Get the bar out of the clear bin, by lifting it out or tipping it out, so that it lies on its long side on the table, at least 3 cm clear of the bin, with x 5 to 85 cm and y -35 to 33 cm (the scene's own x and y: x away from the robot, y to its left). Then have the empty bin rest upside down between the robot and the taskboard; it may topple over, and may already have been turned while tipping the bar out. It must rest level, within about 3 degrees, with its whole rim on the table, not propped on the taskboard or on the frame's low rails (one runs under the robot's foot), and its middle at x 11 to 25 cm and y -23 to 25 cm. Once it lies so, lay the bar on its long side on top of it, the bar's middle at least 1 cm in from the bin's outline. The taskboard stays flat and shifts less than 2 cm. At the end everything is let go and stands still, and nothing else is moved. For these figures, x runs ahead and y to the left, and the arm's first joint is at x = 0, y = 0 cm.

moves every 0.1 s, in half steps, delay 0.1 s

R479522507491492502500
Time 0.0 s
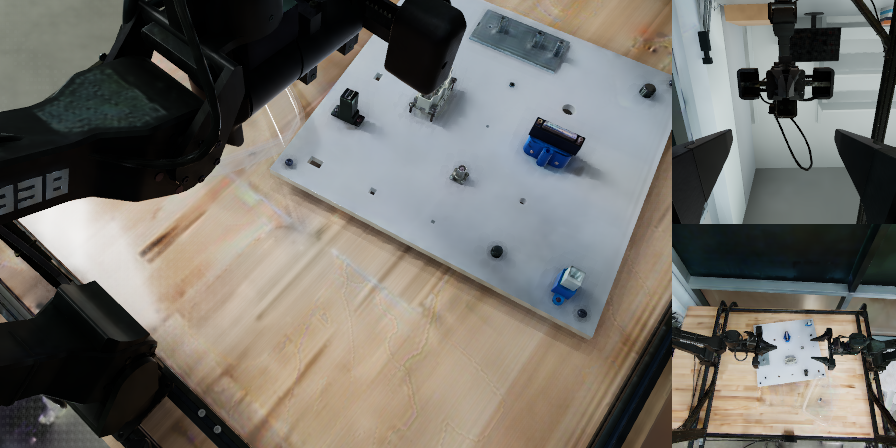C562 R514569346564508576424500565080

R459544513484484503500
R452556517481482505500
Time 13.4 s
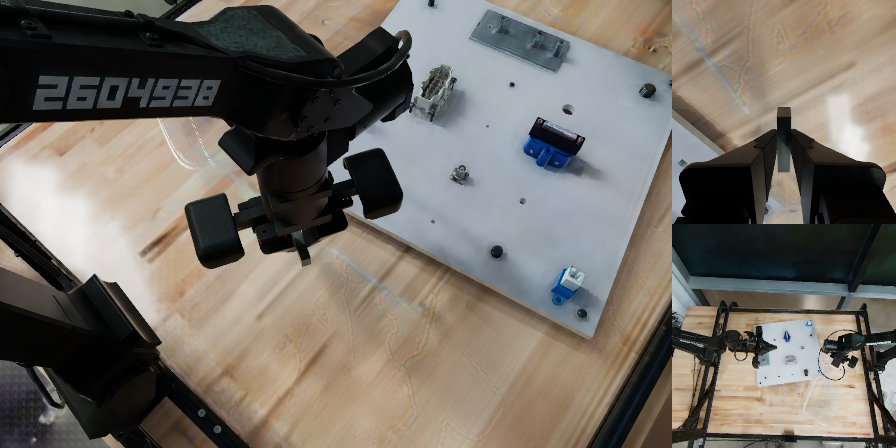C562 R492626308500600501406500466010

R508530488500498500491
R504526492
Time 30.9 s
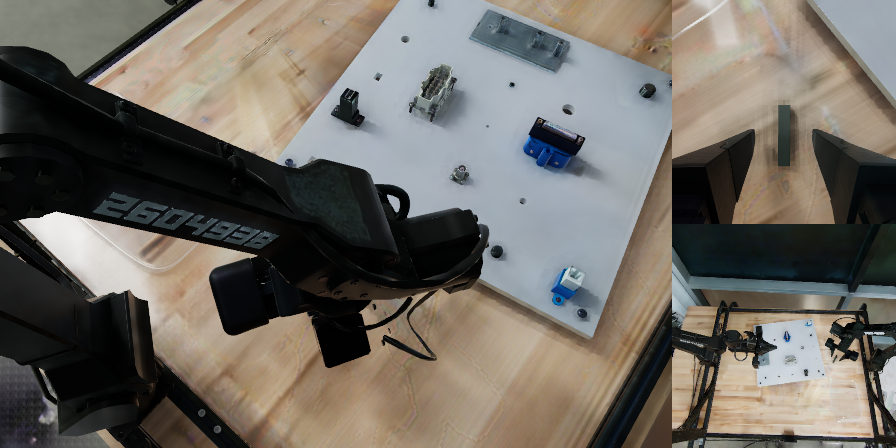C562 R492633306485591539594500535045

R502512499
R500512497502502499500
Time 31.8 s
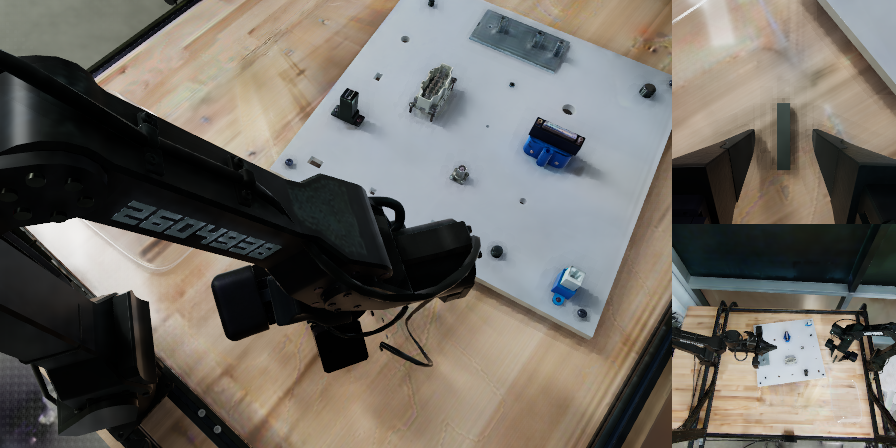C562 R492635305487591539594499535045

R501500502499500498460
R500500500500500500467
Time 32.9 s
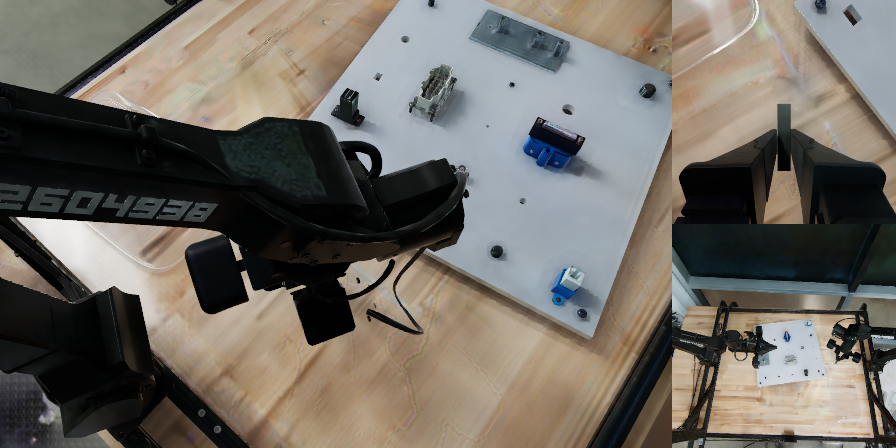C562 R487623310487591538592498538010

R442468543502480499491
R445476537503480497491
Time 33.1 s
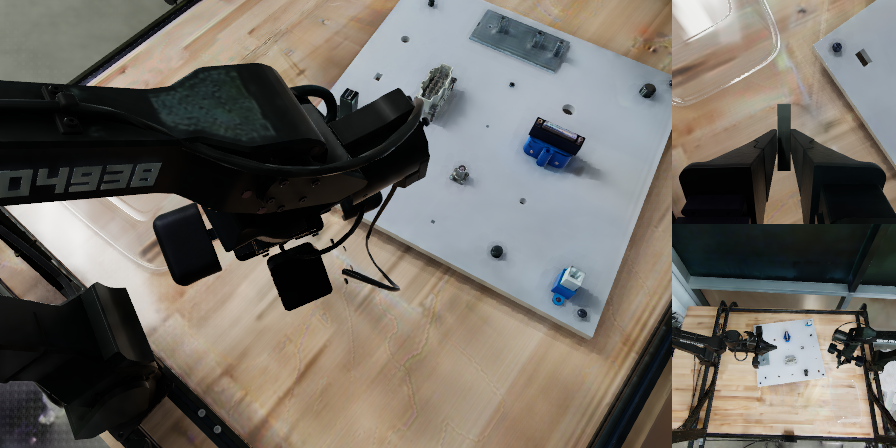C562 R481619314484592537589497545010

R442480537502480499491
R440486537502478499491
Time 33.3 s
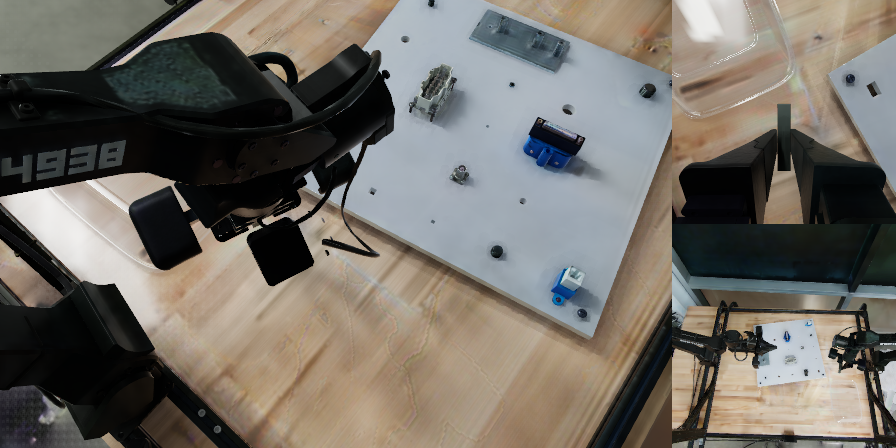C562 R476617318482591536586496551010

R441488536502476499491
R441490536501478502491
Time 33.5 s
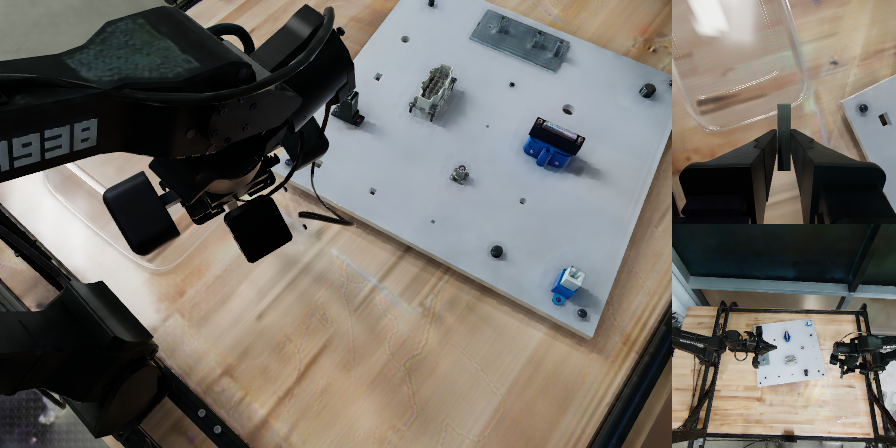C562 R469616321479591535581496558010

R437492537501478502491
R437494534501478502491
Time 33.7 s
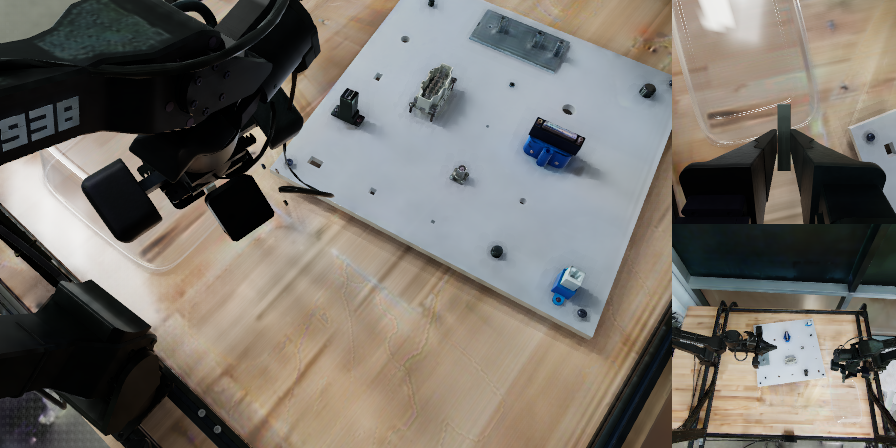C562 R464615325476591533576496564010

R437498531500480503491
R440502528500482503491
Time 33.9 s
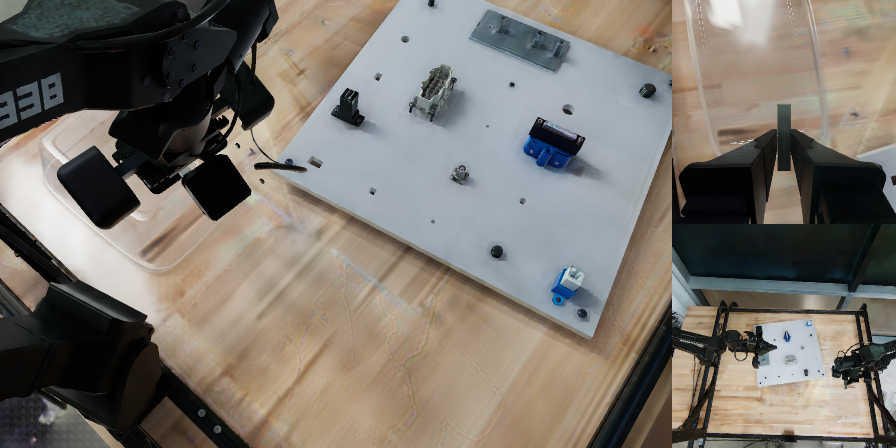C562 R457614328473591531571497570010

R446504526498484501491
R463502521500490500491
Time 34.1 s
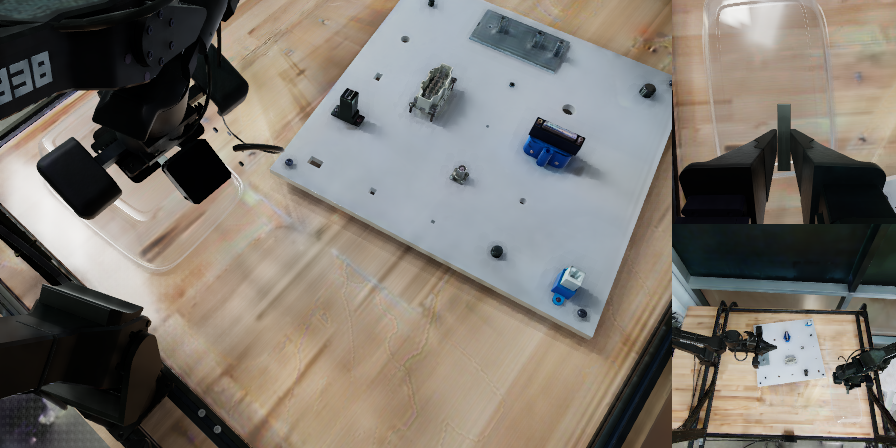C562 R451615331471591529567498574010

R472508516501494502491
R478516511
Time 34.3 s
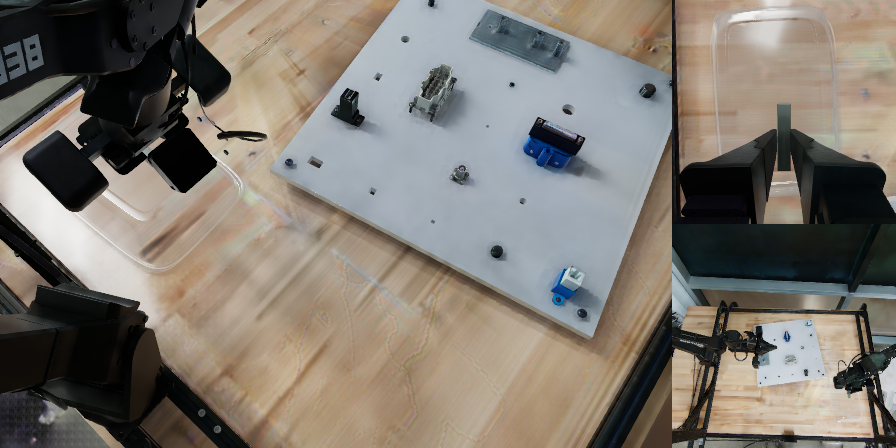C562 R448615332470591528564498577010

R479518507
R482512507500500503491
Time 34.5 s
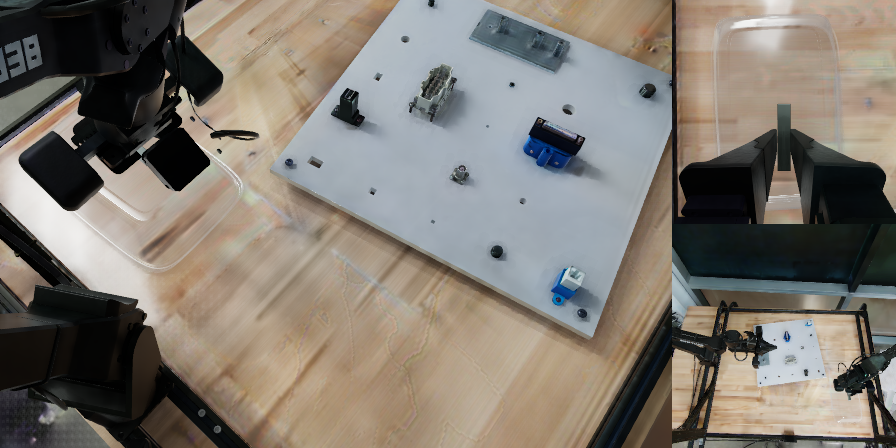C562 R446617333469591528564498577010

R487510506
R491508505
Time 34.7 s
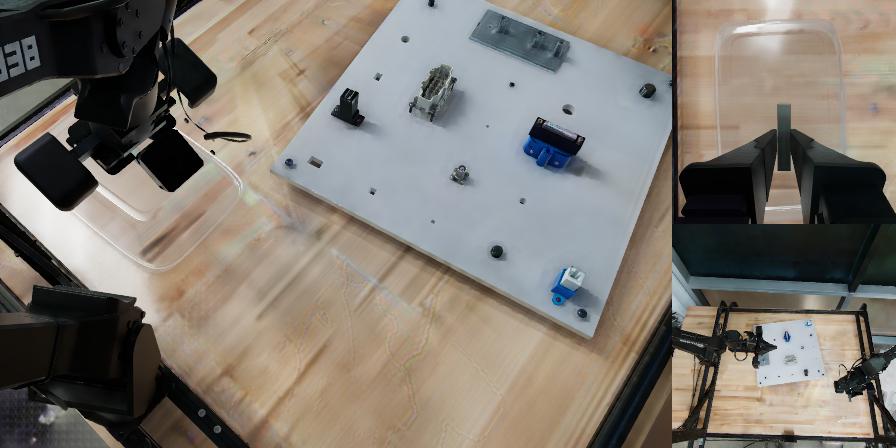C562 R444618334469591528564498577010

R491508505
R490508503
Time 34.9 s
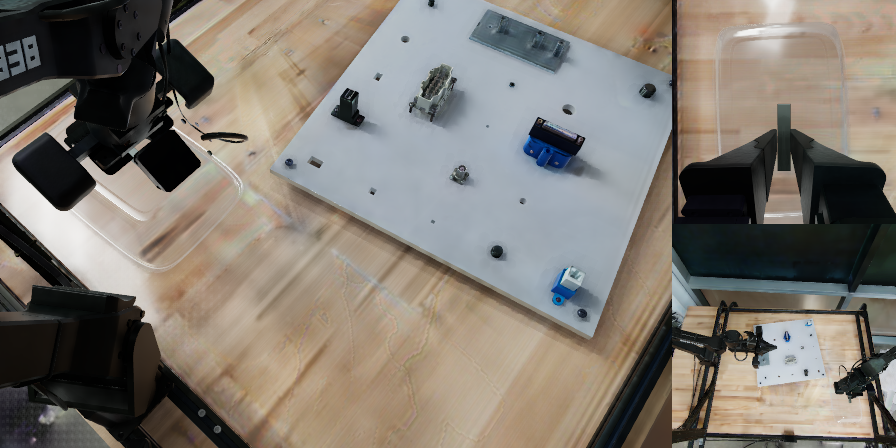C562 R443619334468591528564498577010

R490508503
R493506504
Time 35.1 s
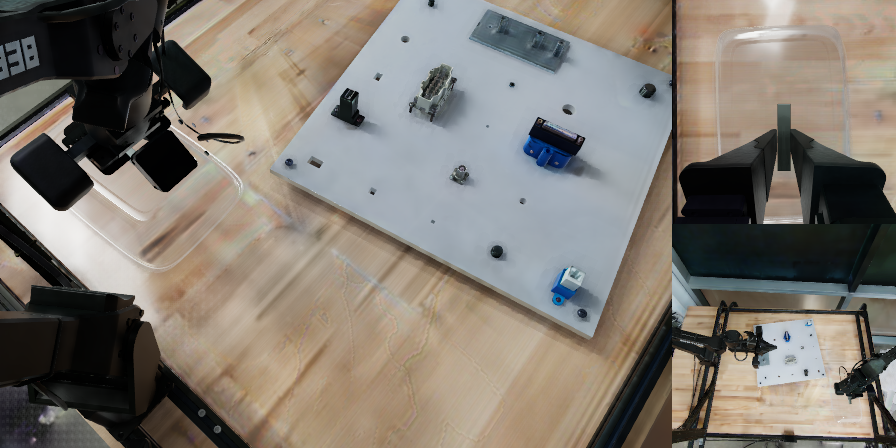C562 R442619335468591528564498577010

R497504503
hold
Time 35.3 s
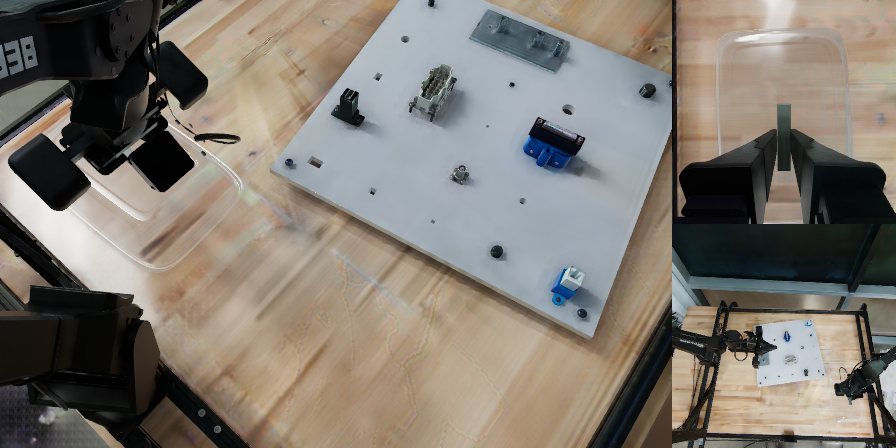C562 R441620335468591528564498577010

hold
hold
